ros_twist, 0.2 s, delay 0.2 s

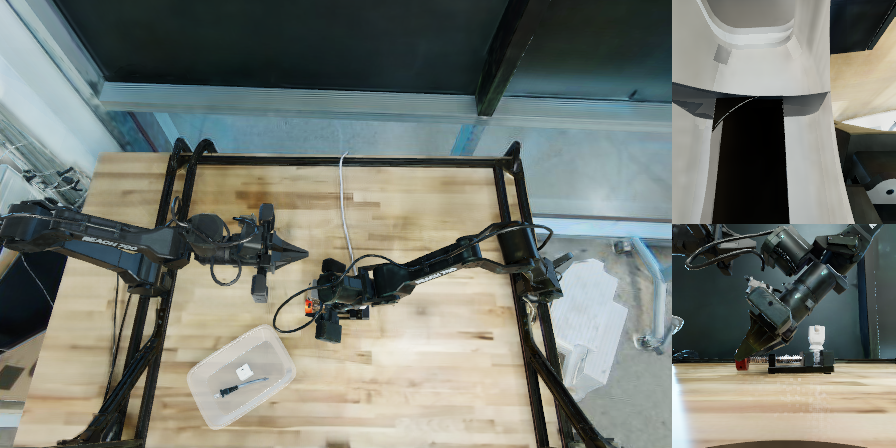R 534 49 29, 69 -1 -73, 6 100 4, 45. Camera 472 295 1025, 1 -42 -91, -100 -2 0

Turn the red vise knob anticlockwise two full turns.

twist: {linear: {x: -0.001, y: -0.001, z: -0.002}, angular: {x: -0.14, y: 0.04, z: 0.21}}
gripper: {position: 0.032}
